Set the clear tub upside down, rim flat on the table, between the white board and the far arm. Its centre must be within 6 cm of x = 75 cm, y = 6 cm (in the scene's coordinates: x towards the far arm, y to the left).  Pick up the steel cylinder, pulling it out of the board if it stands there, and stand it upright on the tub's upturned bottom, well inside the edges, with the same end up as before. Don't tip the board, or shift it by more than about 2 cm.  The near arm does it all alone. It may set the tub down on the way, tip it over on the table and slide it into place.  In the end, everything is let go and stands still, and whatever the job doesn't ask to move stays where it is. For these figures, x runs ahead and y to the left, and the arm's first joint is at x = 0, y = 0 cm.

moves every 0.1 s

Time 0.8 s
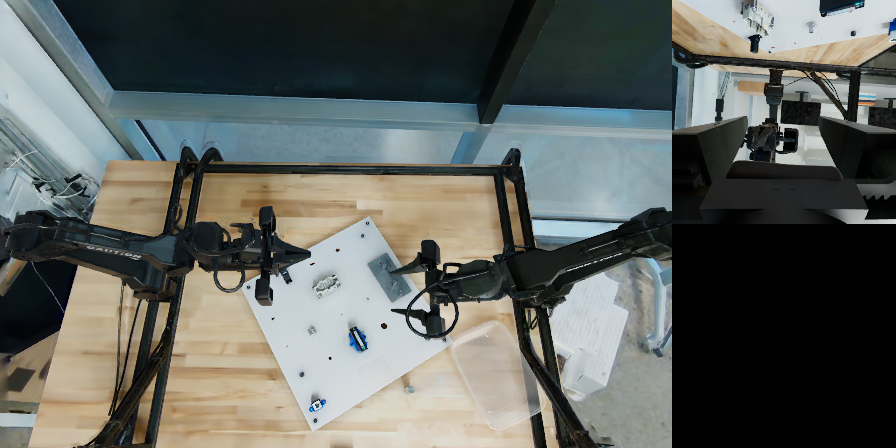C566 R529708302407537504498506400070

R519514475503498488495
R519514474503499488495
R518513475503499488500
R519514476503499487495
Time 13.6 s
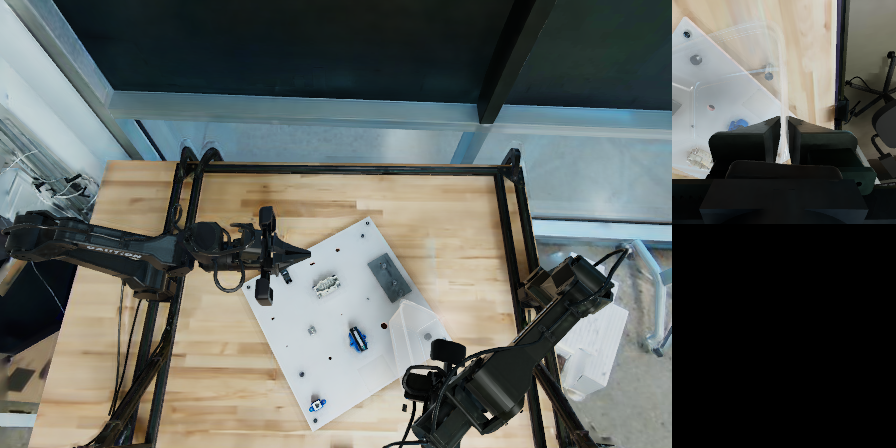C566 R539715254474597499480494402004

R478491504500498508497
R478492504500499508497
R470491505500499510497
R463490507500498512497
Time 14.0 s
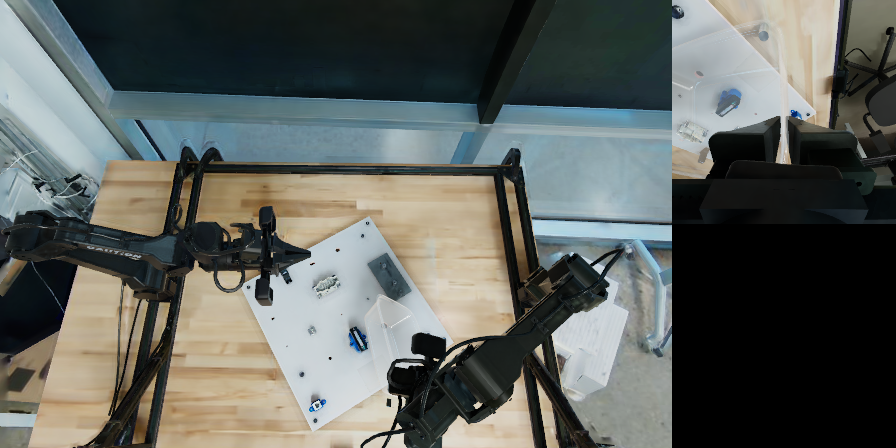C566 R530712256464593498482491402004

R476493504500498508497
R477495503500498507497
R470495503500498509497
R463494506500498511497
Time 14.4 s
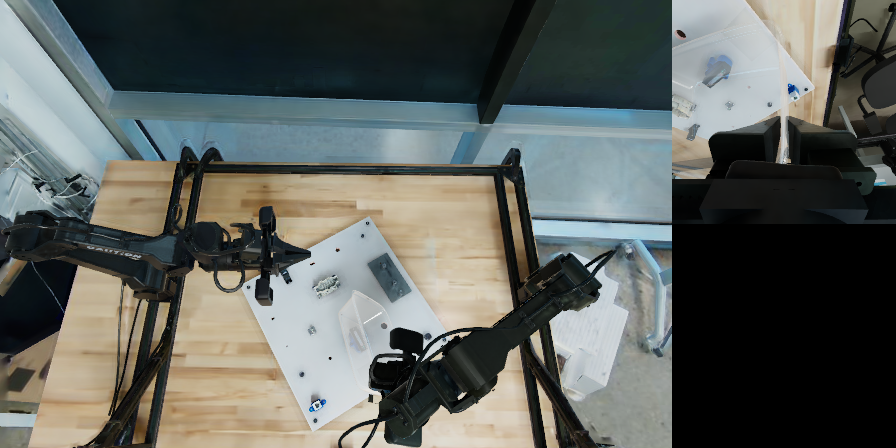C566 R518710258452587497488490401004

R476496504501498508497
R477497502500498507497
R469498503500498509497
R462497505500498512497
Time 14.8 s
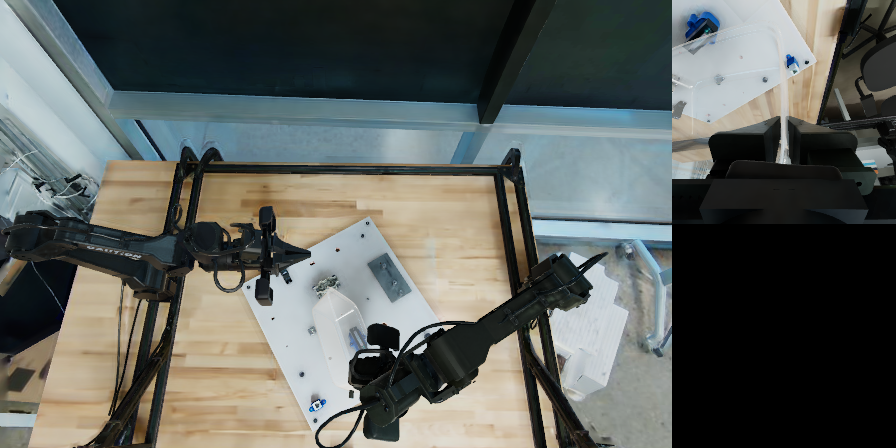C566 R508710259443582495491488401004

R476498503500498508497
R477500502500498507497
R469501503500497509497
R462502503500497511497
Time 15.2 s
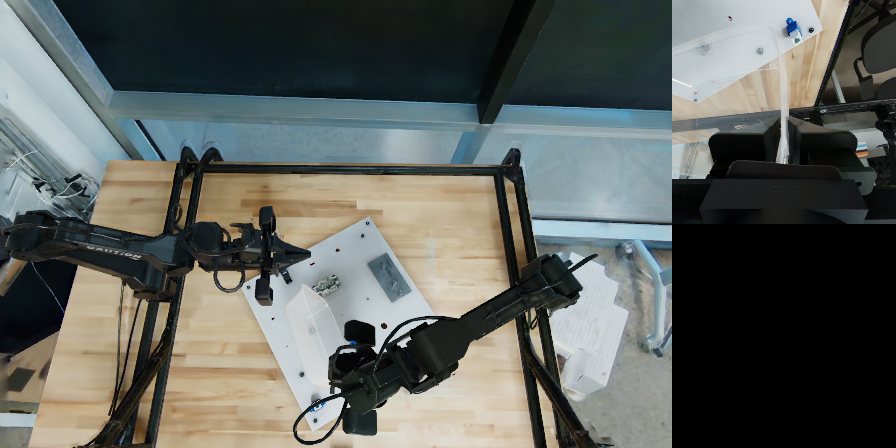C566 R497710261434575493496488401004

R477501502500498507497
R477503502500498507497
R470504502500497510497
R463506504500497512497
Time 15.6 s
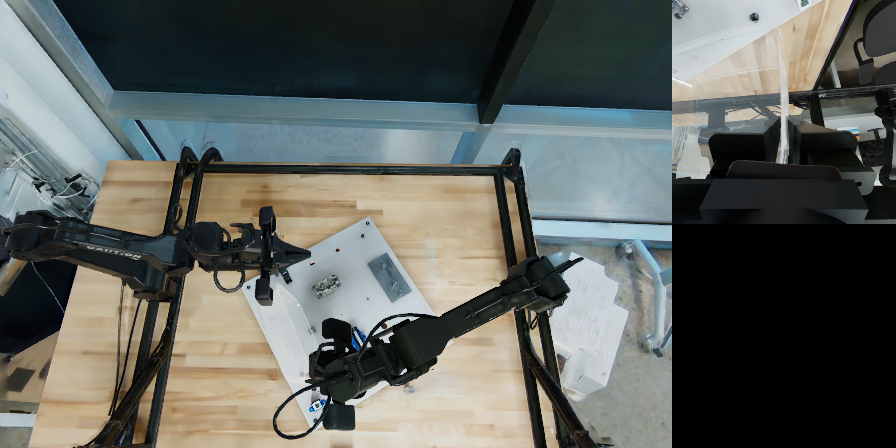C566 R485712263424565490502488401004

R478503503500498507497
R478504502499498507497
R471507502499497509497
R464509504499497512497
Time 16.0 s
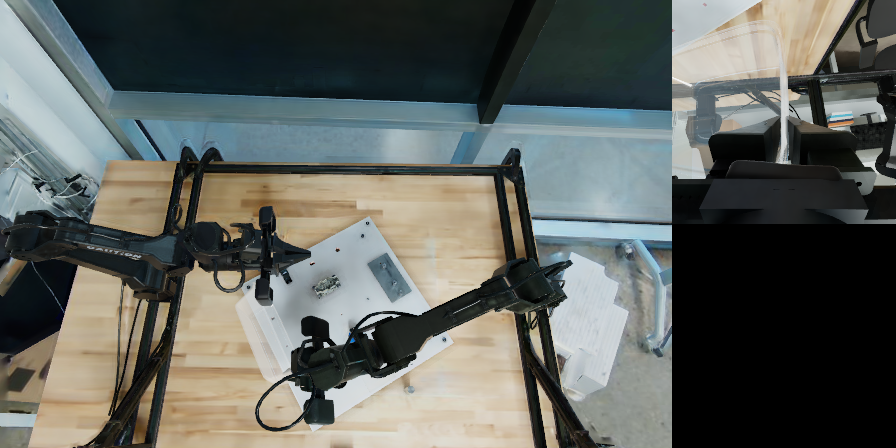C566 R474715264418555487507487401004

R478506503500498507497
R479507502500498507497
R472509502499496510497
R466513504499496512497
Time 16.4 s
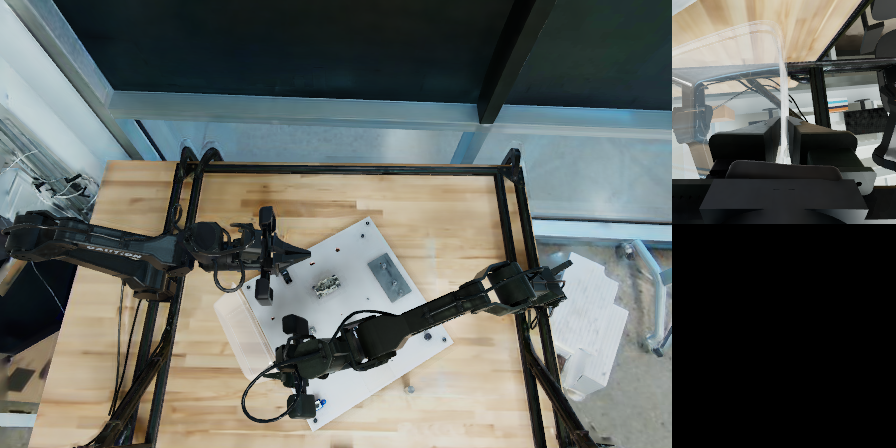C566 R464720266412545483512487402004

R479508504499498507497
R480508502499498508497
R473511503498496511497
R468516505497495512497
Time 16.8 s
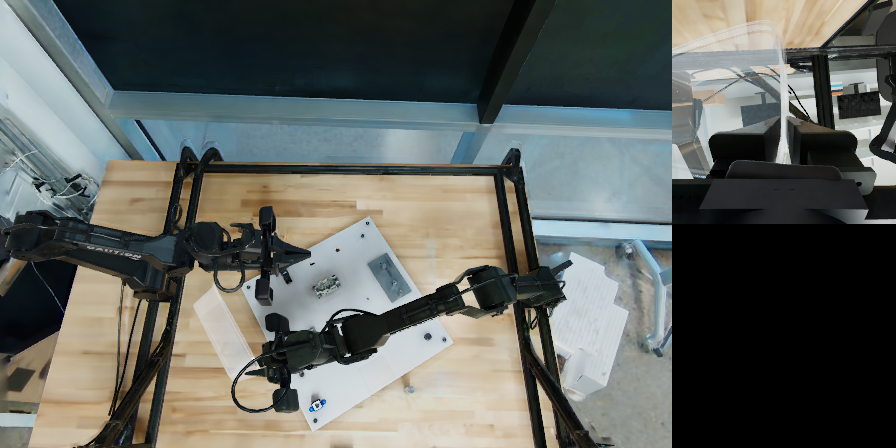C566 R454726268408533479518487402004

R472514505497496511497
R478511503497497510497
R483510502497497509497
R485507502497497507497
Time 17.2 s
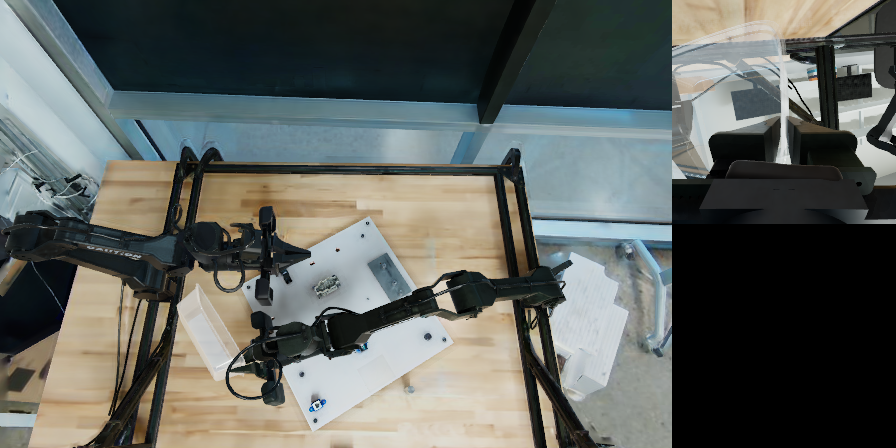C566 R446732270406520473524486404004

R489504502498498505497
R492504501498499505497
R493504501497499506497
R494503500497498505497
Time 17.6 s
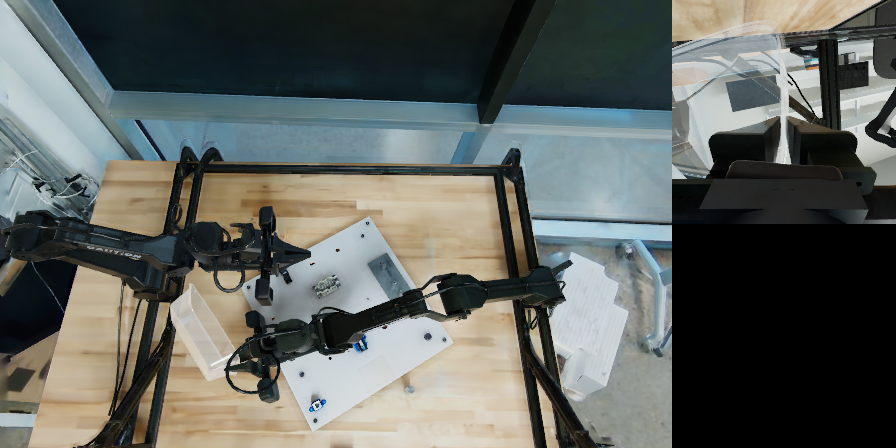C566 R443734270405512471527484405004

R494503500498498504497
R494501501498499504497
R495501500497499505497
R495503500497499504497
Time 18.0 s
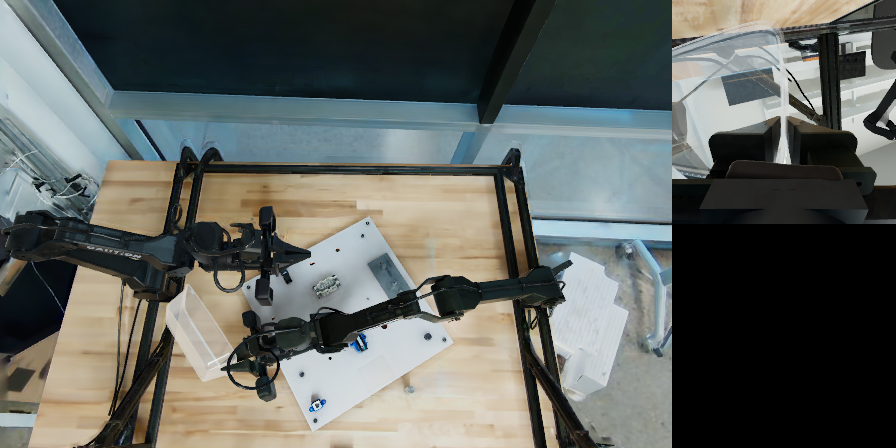C566 R441735271405506469530483406004

R497501501498499503497
hold
hold
hold
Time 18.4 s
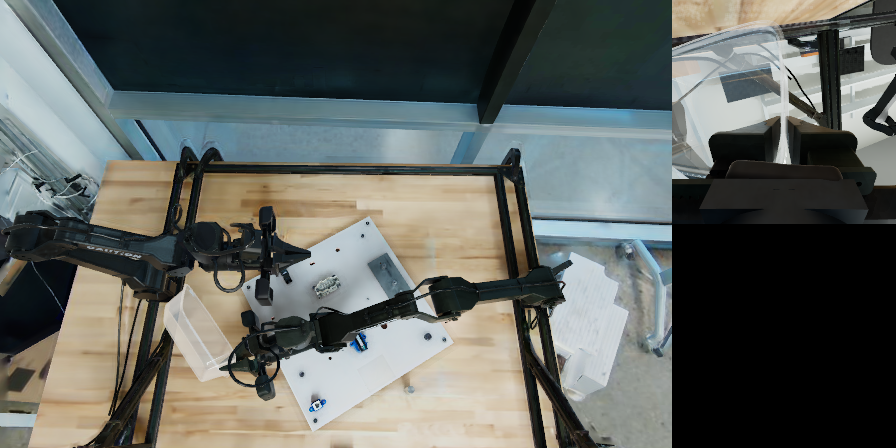C566 R441735271405504468531482406004

hold
R498506499
R497511499500499499497
R498511500
R501507501499497499497
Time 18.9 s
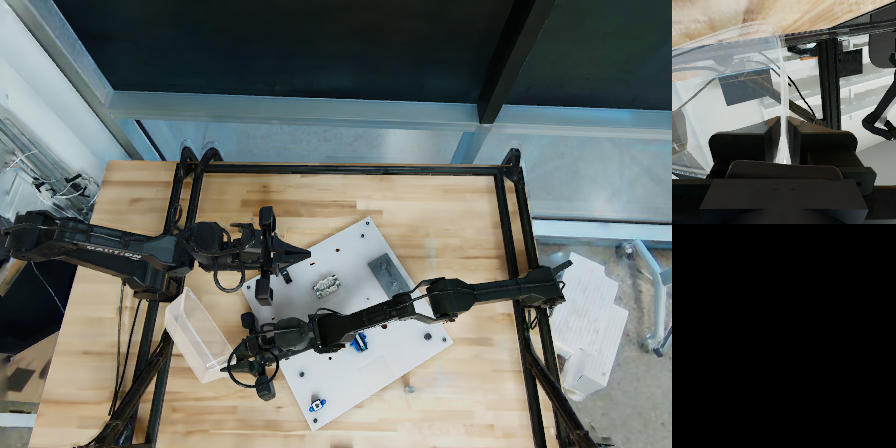C566 R440739271406505467532482407004

R503503504499496499497
R504504504499496499497
R503503503
R503503503499498499497
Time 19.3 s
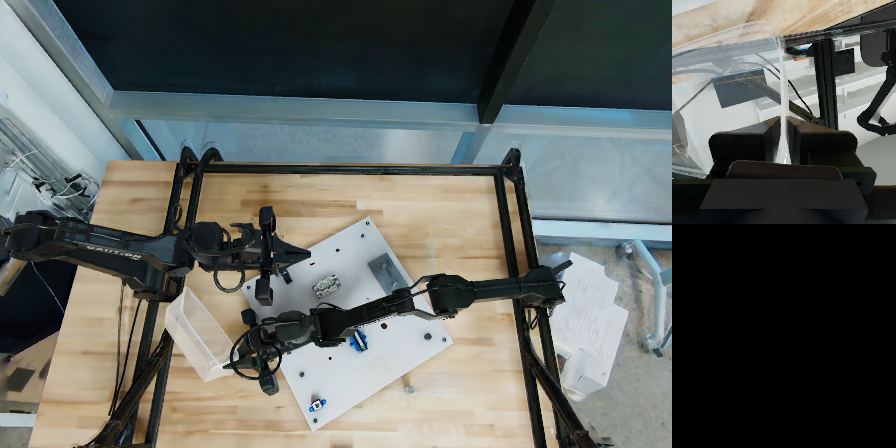C566 R442739272407504463535480409004

R503503503498497498497
R504506504498496497497
R503505502499498498497
R501505501
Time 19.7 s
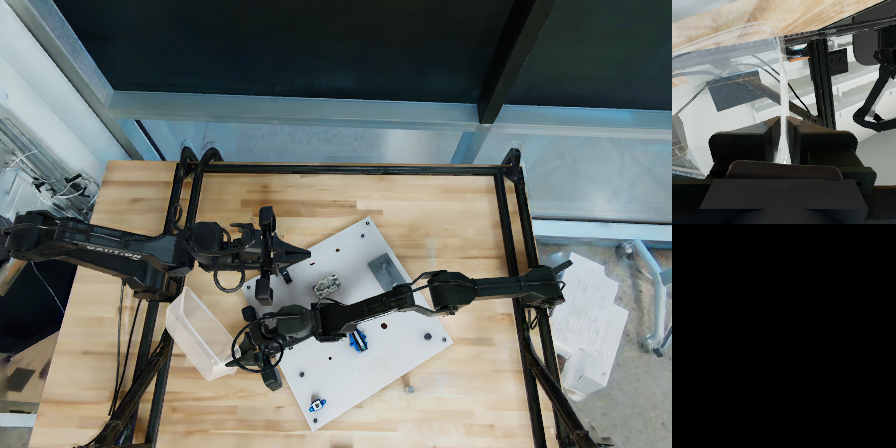C566 R443739273409505460539478410004

R500503500
R500503500
R500503501
R500504501
R500503500
R500504501
R500503500
R500504500
R500503500
R500503500
R500504500
R500502500
R500502500
R501503500
R501503500
R500503500
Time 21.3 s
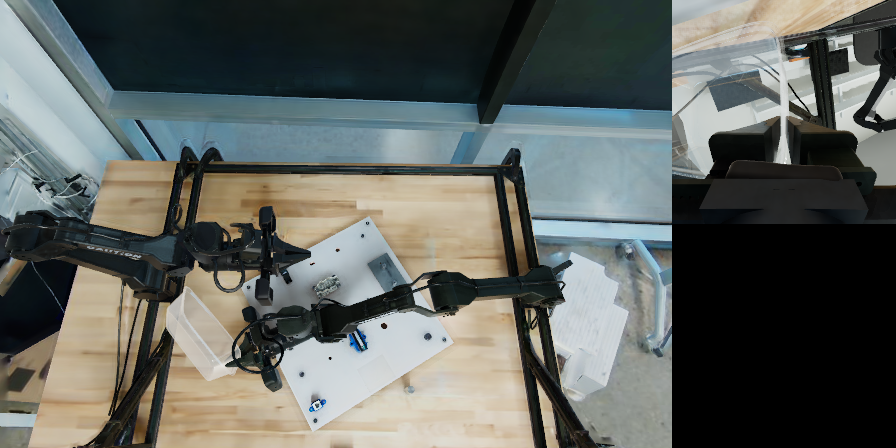C566 R443739273409505460538478410004

R500502501
hold
R500503500
hold
hold
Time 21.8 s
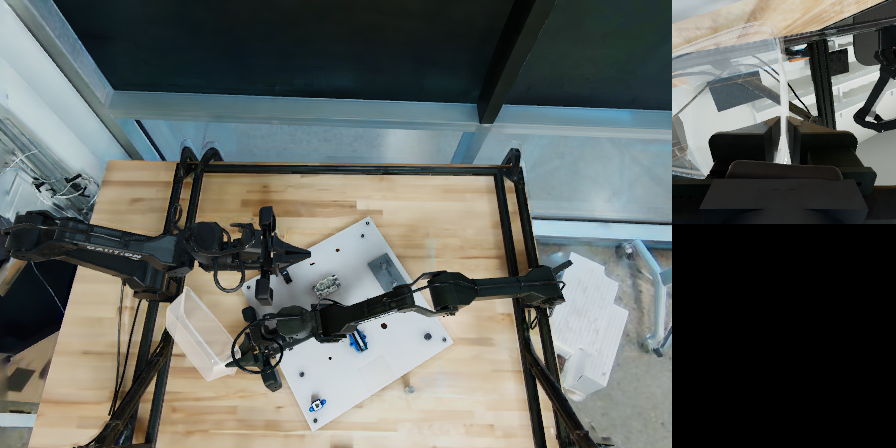C566 R443739273409505460538478410004

R500502500
R500502500
R500502500
R503502502500498499508
R505504504500497499500
R504504504
R503501504501498499500
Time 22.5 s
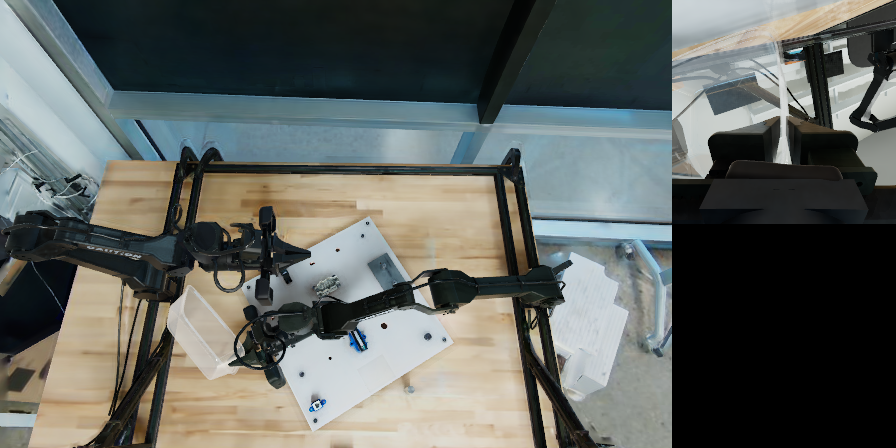C566 R444740274410506457541477412005

R503501505501498498500
R504501504
R503500504500498499500
R503499503
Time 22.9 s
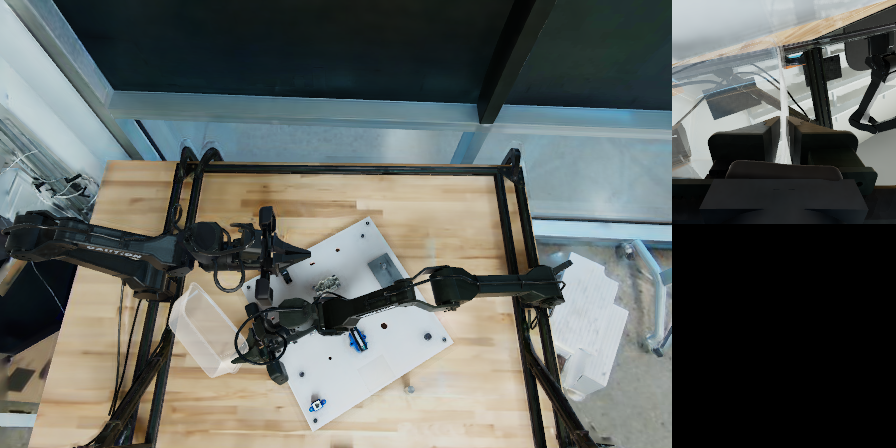C566 R446741276411508455542475413005

R502499503
hold
R500498500
R499497500
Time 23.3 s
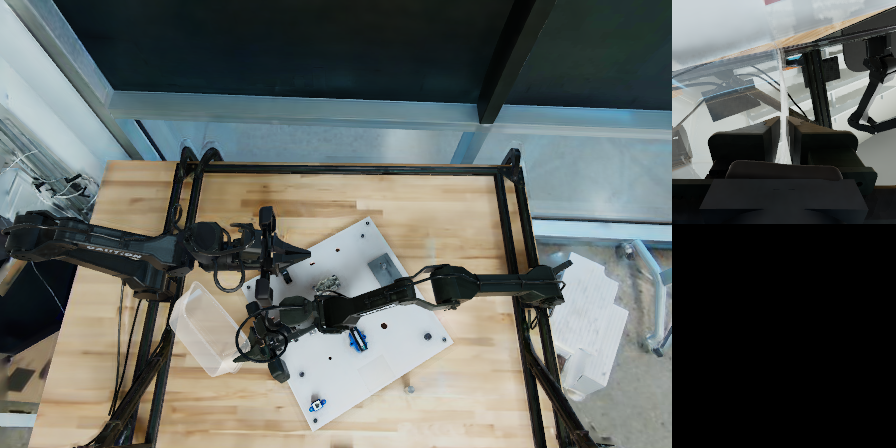C566 R446741276411509454543475413005

R499497500
R500497500
R500498500
R500497500
R500497500
R500497500
R500498500
R500497500
R500497500
hold
R500497501
R500497500
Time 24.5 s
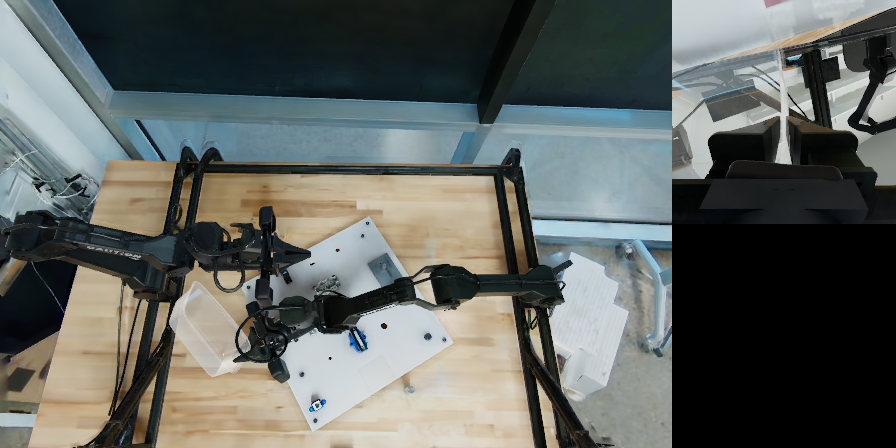C566 R446741276411509454542475413005

hold
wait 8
R495499496500501500490
R490499493500502500496
R490498494
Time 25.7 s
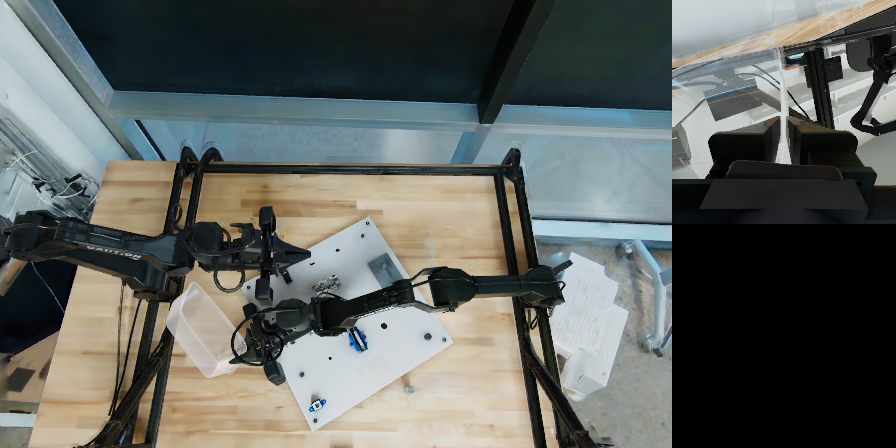C566 R444741275411509456541475412004

R494500496500502500496
R497500499500501500519
R499501500499501500519
R499500501500501500514
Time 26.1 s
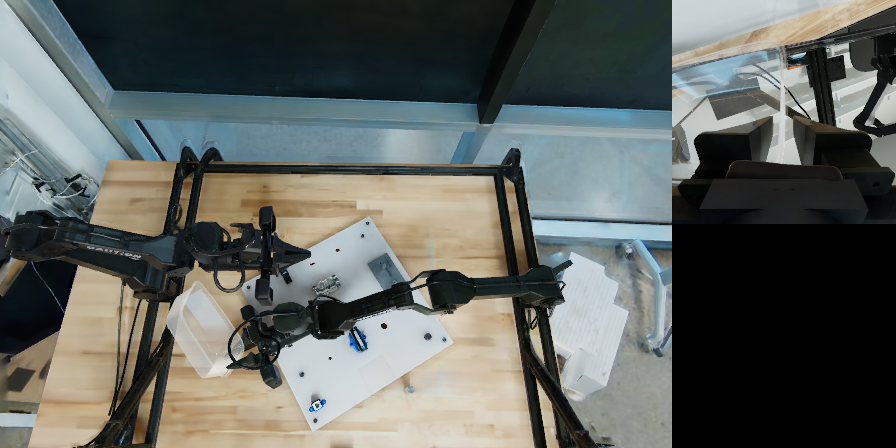C566 R443741274410509457540476412020

hold
hold
hold
hold
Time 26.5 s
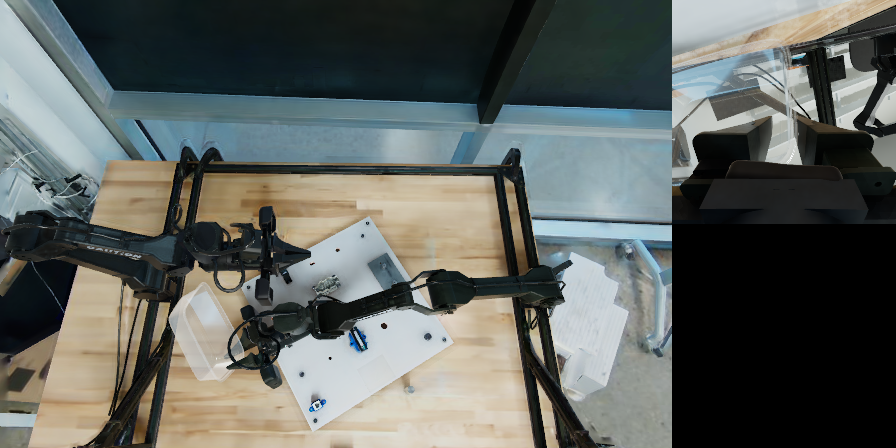C566 R442741274410509457540475412021

R503503504502503500511
R506505509505506499511
R510508513509511497525
R512509516511513497519
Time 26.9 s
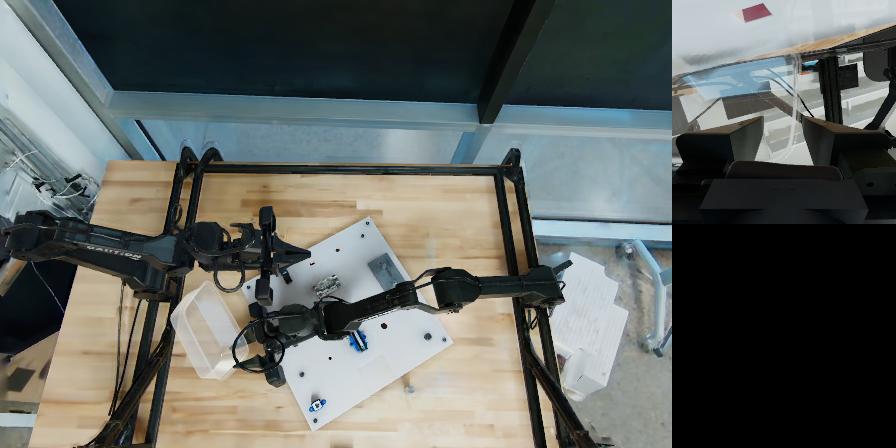C566 R445744277407515467530483406042

R514514514511514495518
R514517511511513493508
R514518509511513491506
R514519508511513490500
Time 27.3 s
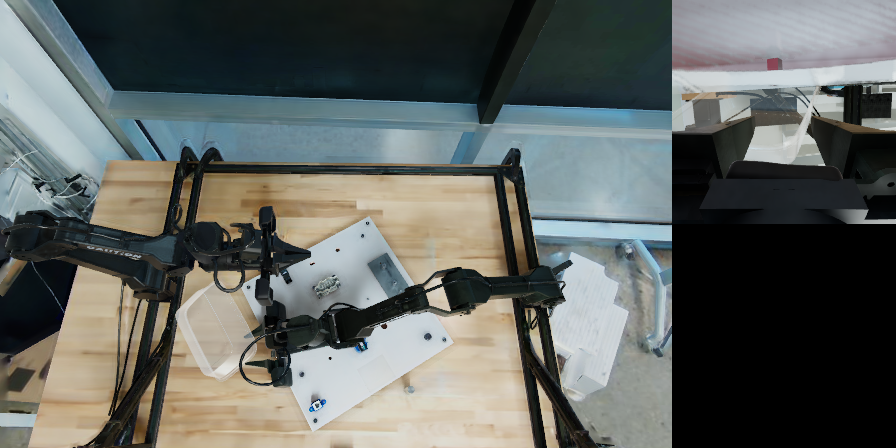C566 R451750281405528488512497401056

R518513510508509488500
R522508512505505486500
R524500514502503488500
R523495512501503491500
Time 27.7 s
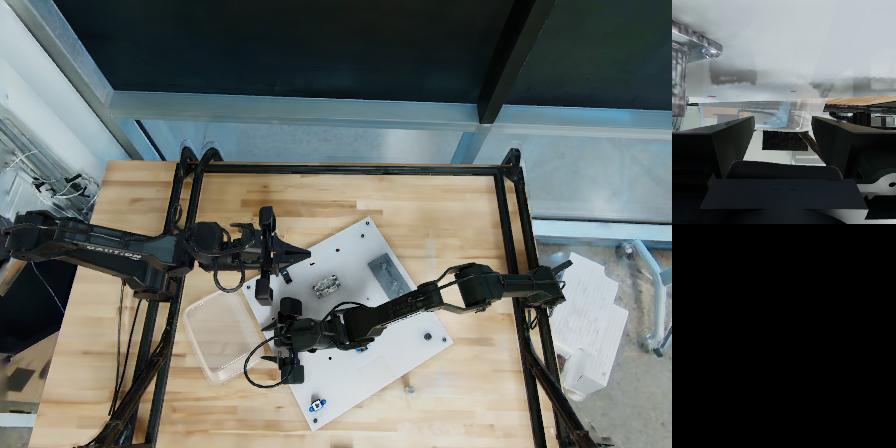C566 R459752285410544497505503400056

R516496508500503495500
R519487506499504501500
R526478506498506505500
R518484504498504504500
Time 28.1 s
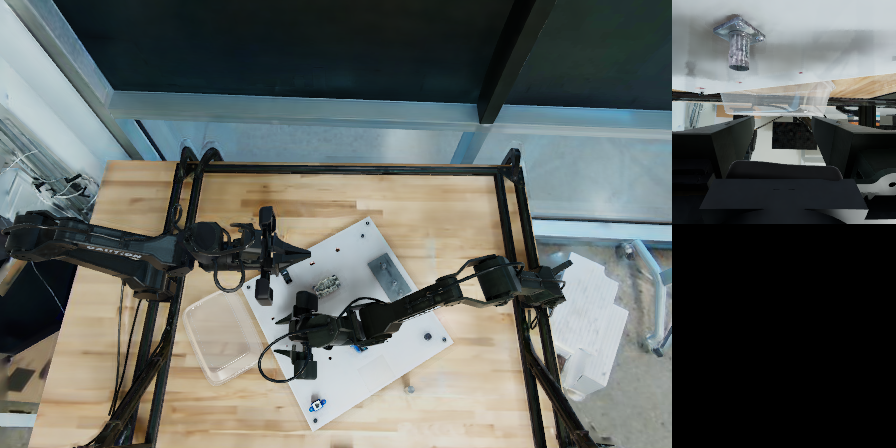C566 R467745287410543502499502400056

R506494501
hold
hold
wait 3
R513496495500503501500
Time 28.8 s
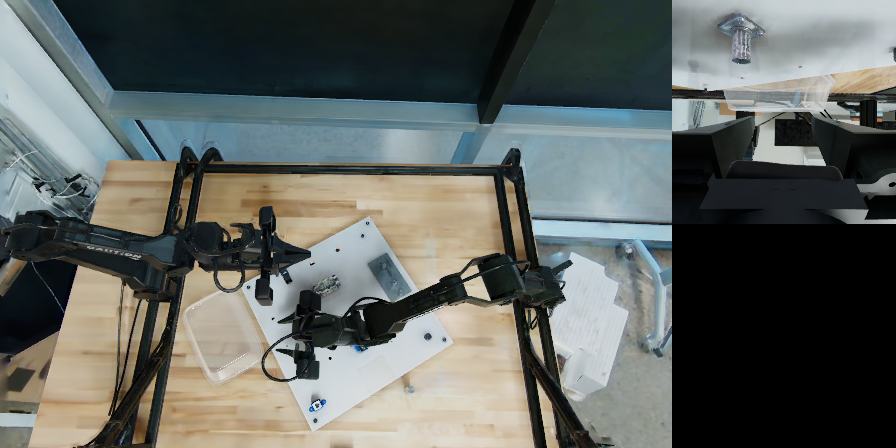C566 R469744287409542502498501400056

R526493488500506502500
R526494489501505501500
R526495489500505502494
R530497489500505502494
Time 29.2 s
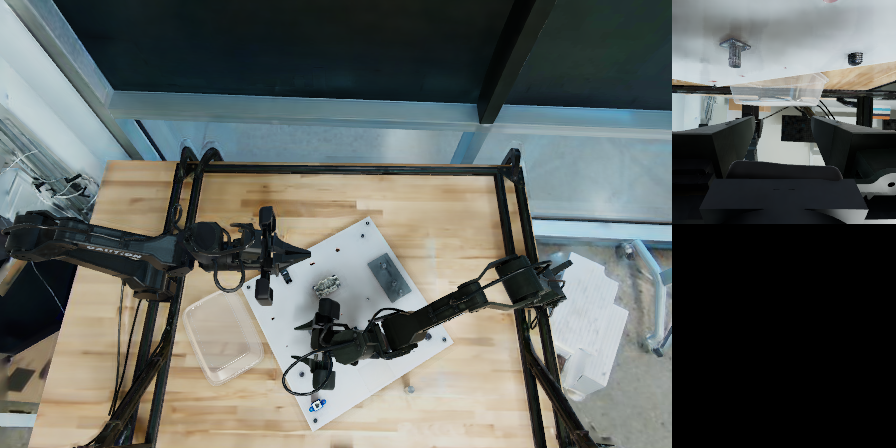C566 R479742282409540509491503400054

R533497485500505503500
R521497489500503502500
R522499491500503502495
R528499490500504502495
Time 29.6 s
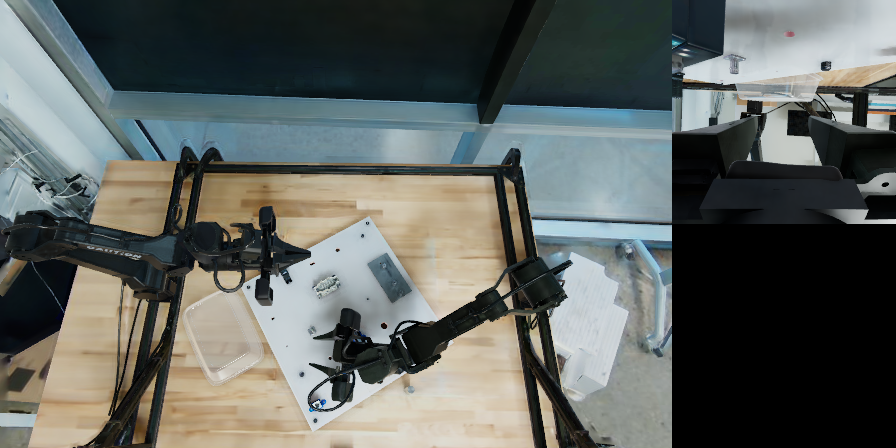C566 R489740277408536514486503401049

R535499485500505503500
R523499491500504502500
R523499492500503502500
R528499491500504503500
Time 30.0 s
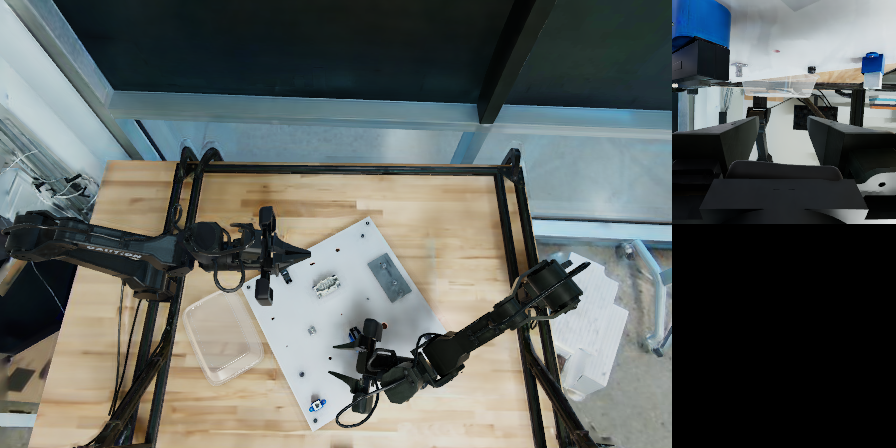C566 R500739273407533519481504402048

R535500487500504504500
R522500491499503503500
R523500493500503503492
R529502492500503503492
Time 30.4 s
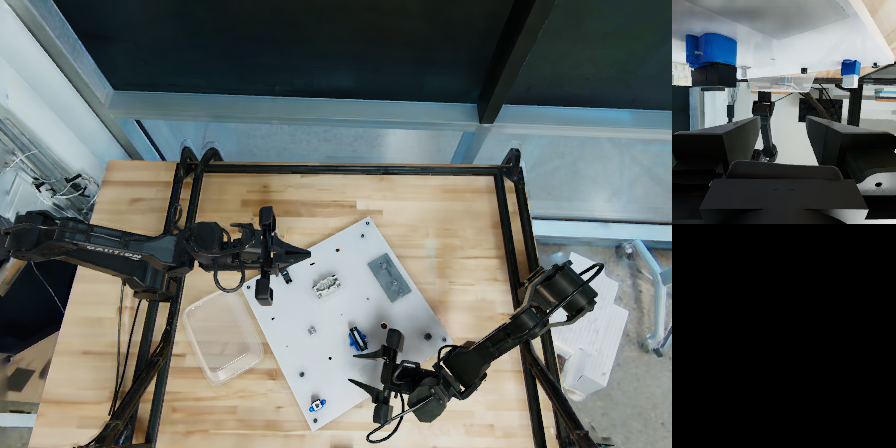C566 R511739268407528523477503403043

R536503489500504503495
R523502493499503502500
R523503494500502503500
R529505493500502504500
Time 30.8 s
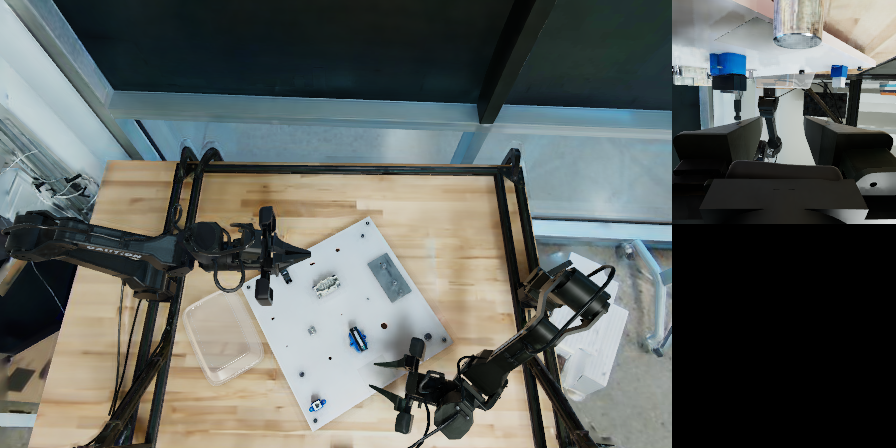C566 R522740265406523526474503403040

R534507490500503504500
R523505494499503503500
R518506496499502503500
R517508497500502502500
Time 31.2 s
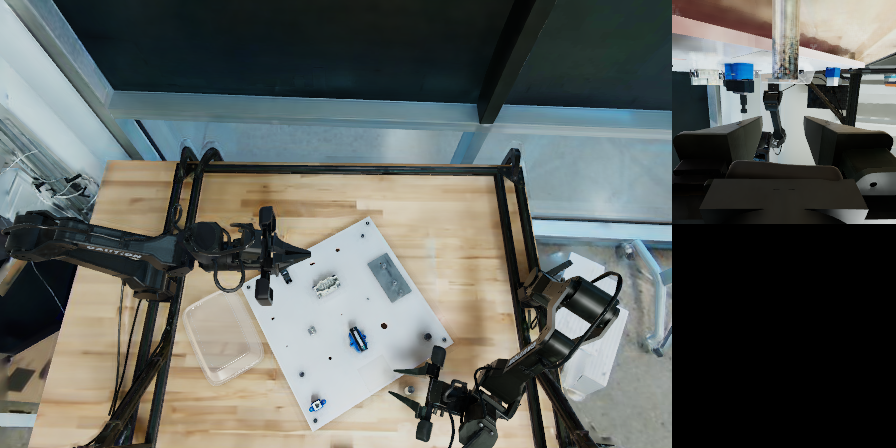C566 R531741262406518529471501404040

R516508496501501502500
R513505497500501502500
R510504498500501502500
R508503498
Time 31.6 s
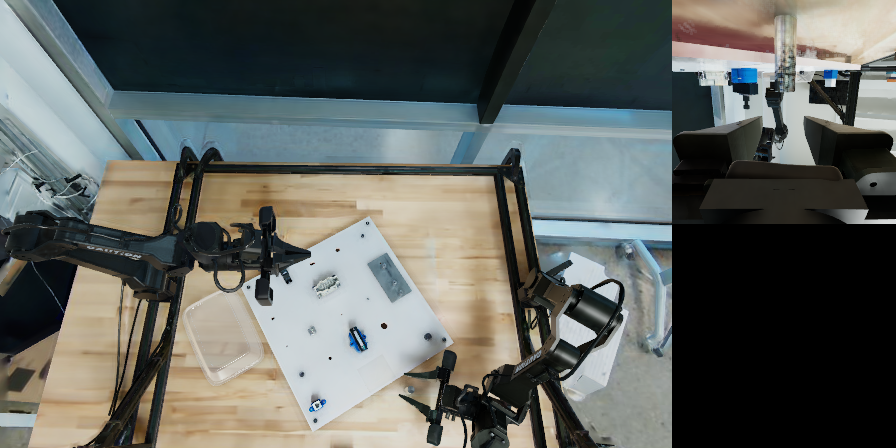C566 R536743261406516530470500405040

R507503498
R506503498500501501500
R505503499
R505502499
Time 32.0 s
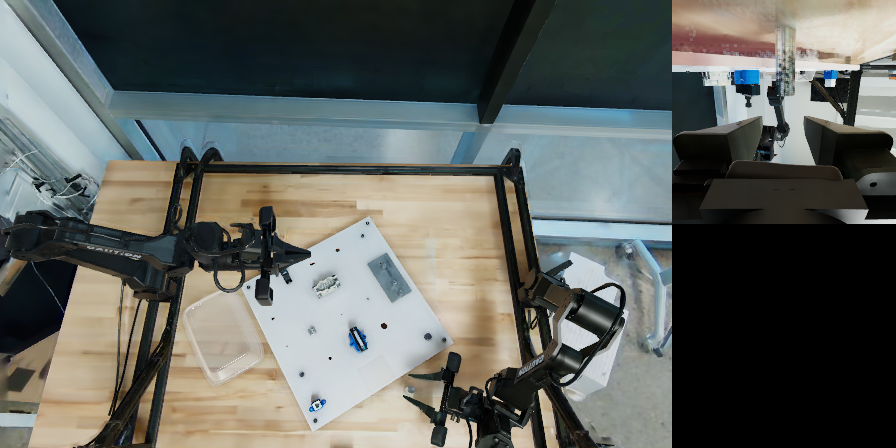C566 R538744260406514531469500405040

R505503498500500501500
R503502499
hold
hold
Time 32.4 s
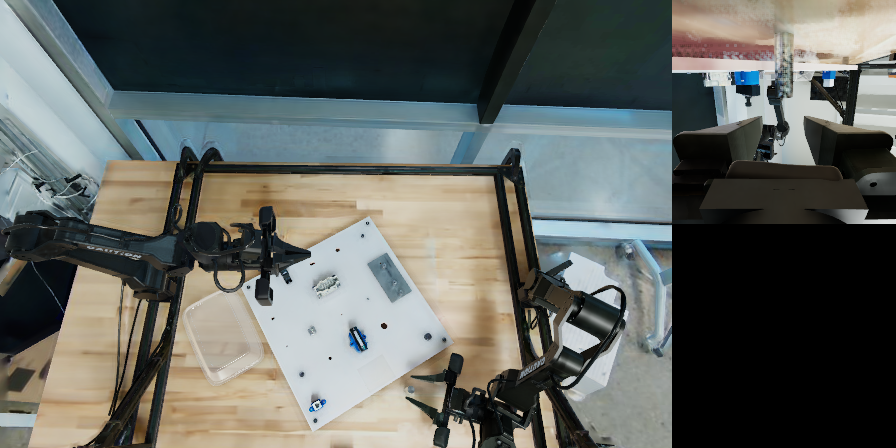C566 R539745259406513530469499405040

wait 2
R500509500
R500519499
R500521499
R500520499
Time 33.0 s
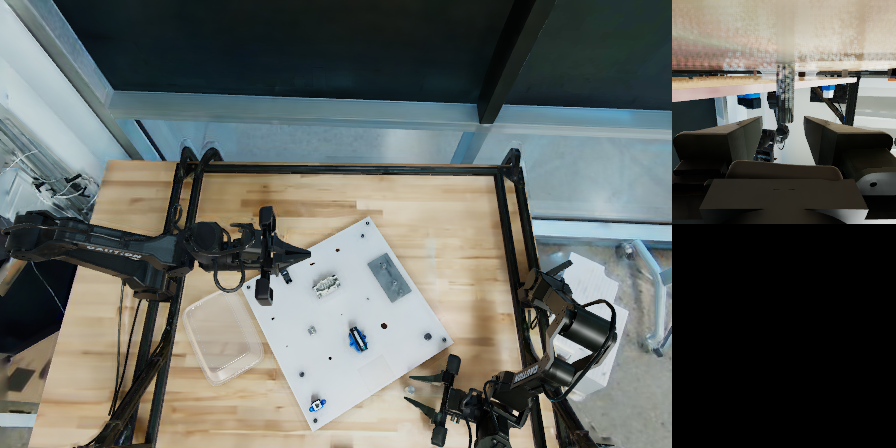C566 R540750259406513530469500405040

R500512499500501500460
R500504500500501500460
R500499500499500501473
R500500500499500500485
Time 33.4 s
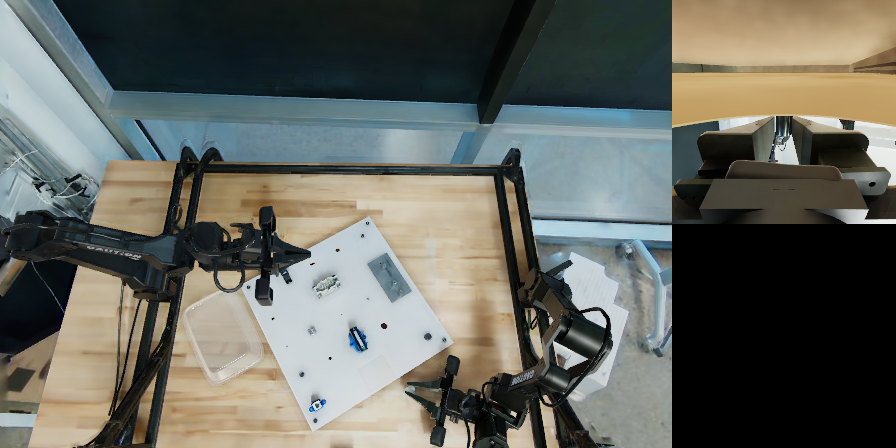C566 R540753259406513531469499405016

R500500500500500500485
R499499499500500500485
R496487500
R493475500499499499490
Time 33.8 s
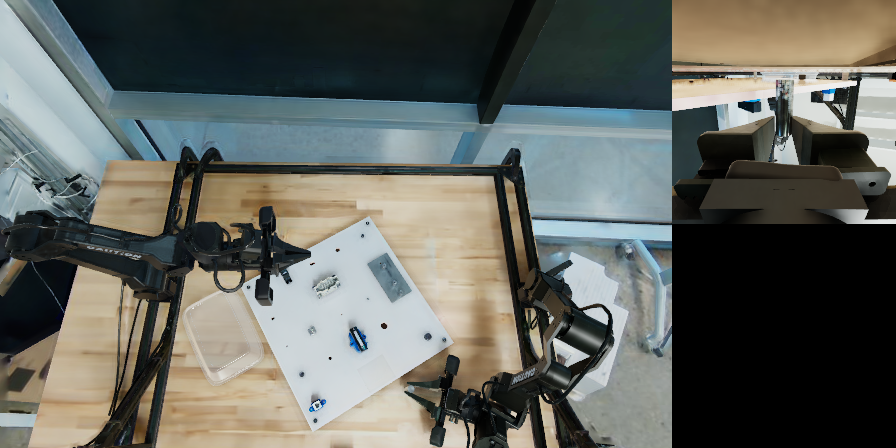C566 R539750259406514531469500405016

R476469500498499498490
R461470501499498497490
R464477502
R477487501500499499490
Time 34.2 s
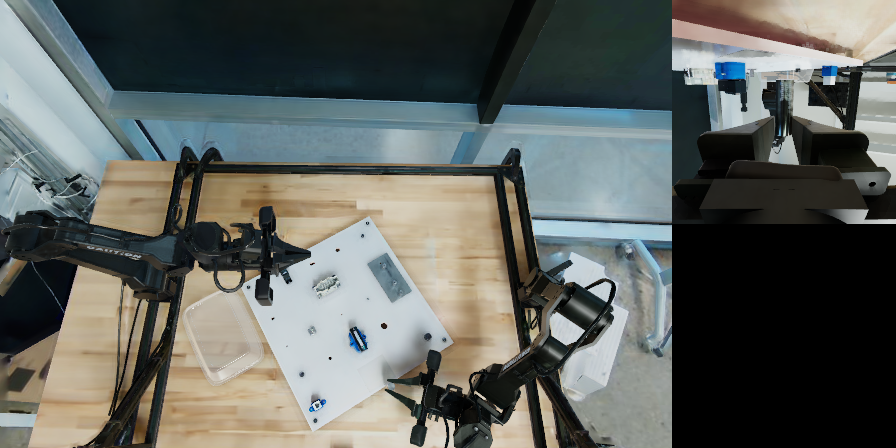C566 R526741260406518529470500405016

R485491500
R488493501
R490494501500500499490
R492495500
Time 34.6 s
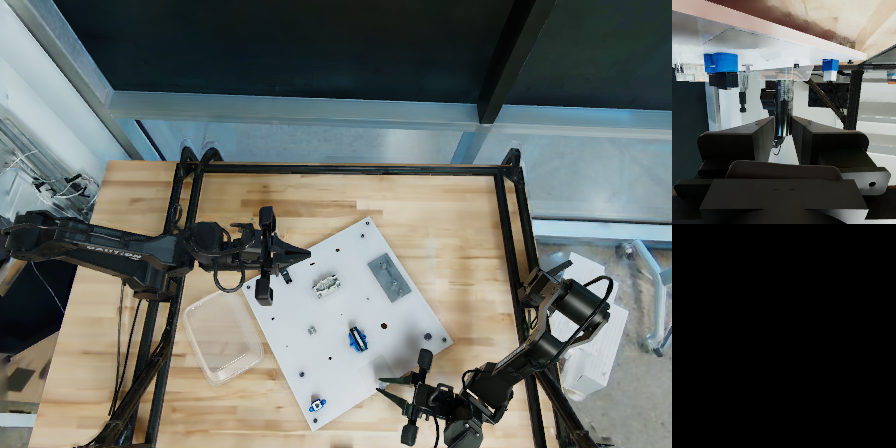C566 R522739260406519529470500405016

R493496500
R494497500
R494496500
R495496500
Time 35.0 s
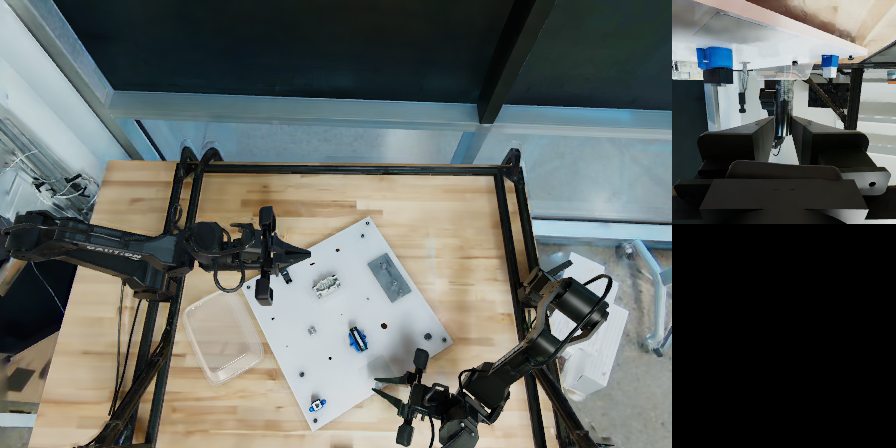C566 R520737260406519529470500405016

R495497500
R497499500
hold
hold
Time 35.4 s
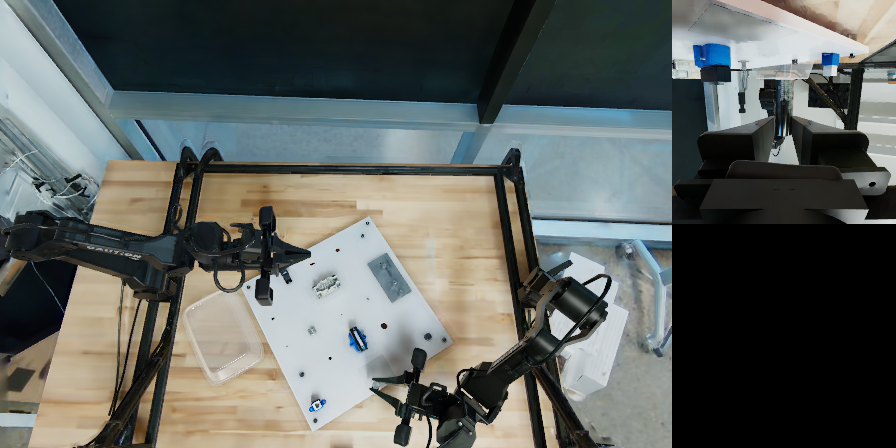C566 R519737261406519529470500405016

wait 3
R486497504500498500490
R472493508501496501490
R471492508501496502490
R471493506501496502490
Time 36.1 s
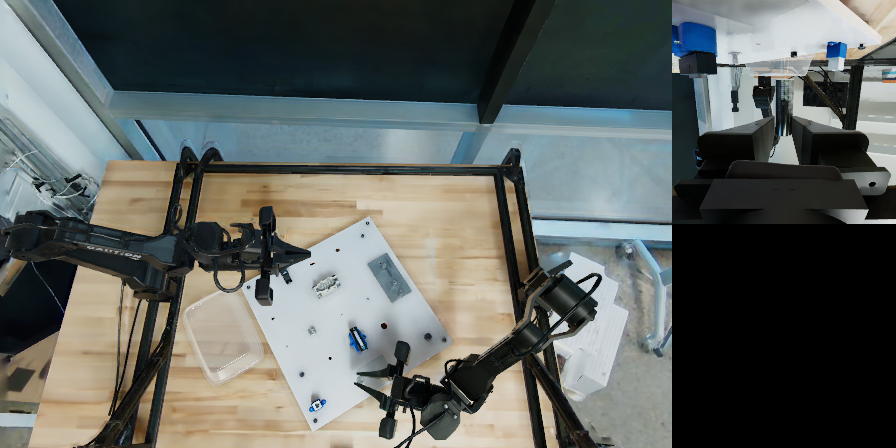C566 R510735263405518525474500403016

R469493508501496502490
R465491510500496502490
R465492510501497502490
R465492510501497502490
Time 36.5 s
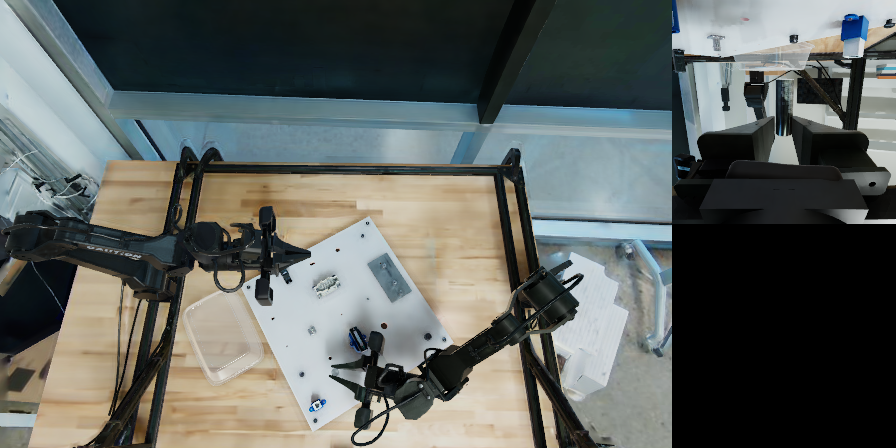C566 R496733267404516521479500402016

R465493510501496502490
R465494511501496502490
R465496512500497502490
R466497512501497501490
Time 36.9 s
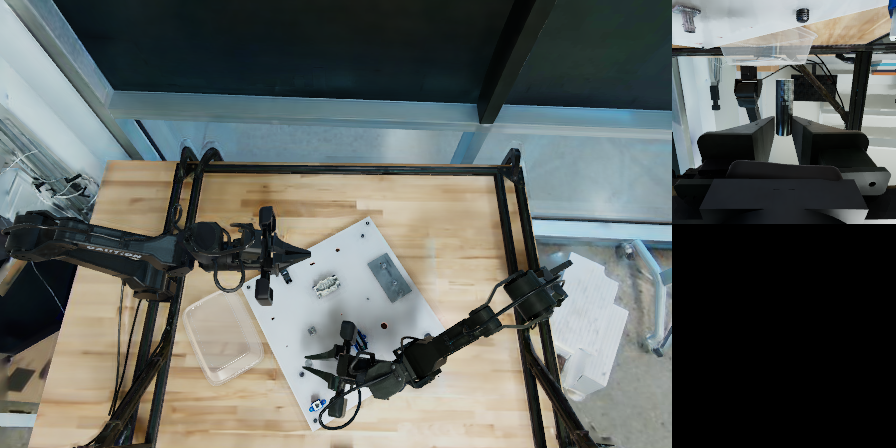C566 R482732272402514516484500401016

R466498513
R465498512501498501490
R465498513500498501490
R466498512500497501490
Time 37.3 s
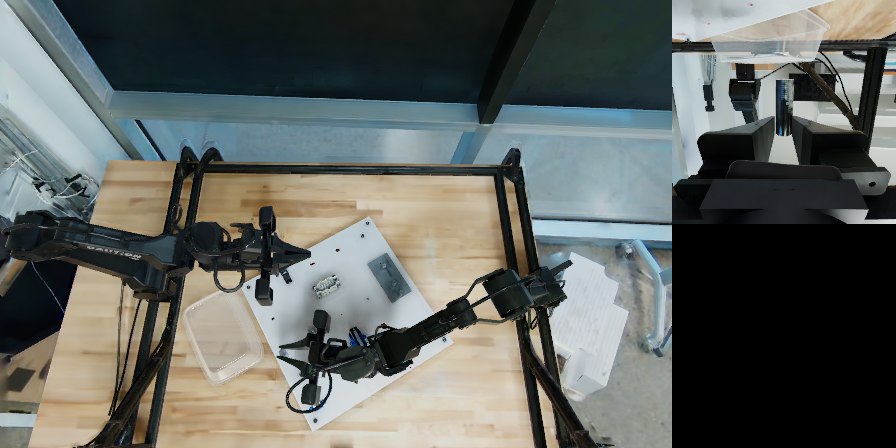C566 R469732277402514513487500401016

R466500512
R466502512500498500490
R465502512500498500490
R465501512500498501490
